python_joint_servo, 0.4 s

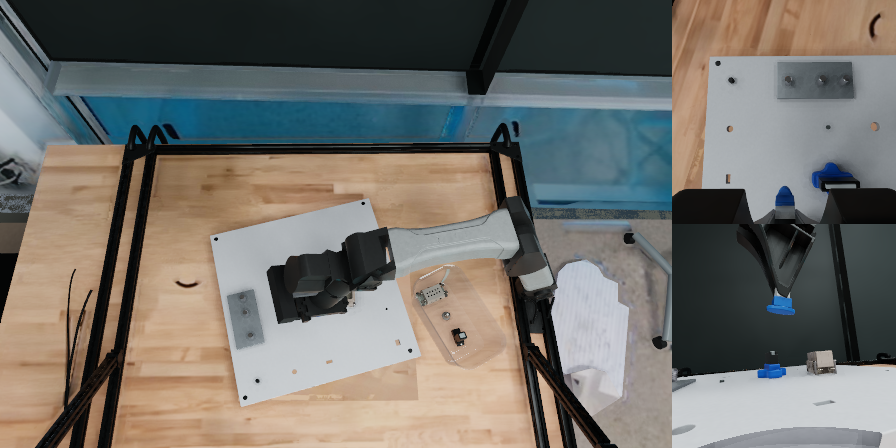R joints 9 119 114 -58 -3 -5, 462 77 145, 44 13 -89, 26 -97 -1, 14. Camera 452 307 1060, -2 -41 -91, -100 1 2
arm.servo_j([0.152, 2.076, 1.993, -1.016, -0.060, -0.088])
arm.gripper.move(0.014)

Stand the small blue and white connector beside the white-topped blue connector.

arm.servo_j([0.220, 2.240, 2.005, -0.931, 0.013, 0.020])
arm.gripper.move(0.000)
